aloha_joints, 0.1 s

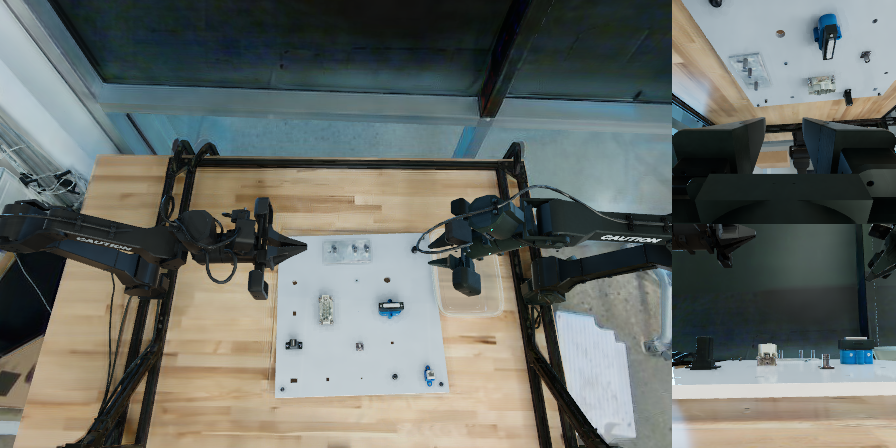R joints -5 54 50 -42 -2 1, 278 -20 217, 69 -3 -72, 8 100 4, 32. Camera 474 303 1049, 1 -42 -91, -100 -2 0
[-0.093, 0.941, 0.865, -0.732, -0.034, 0.019, 0.41]

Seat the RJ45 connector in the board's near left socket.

[-0.108, 0.998, 0.916, -0.909, -0.031, 0.019, 0.40]
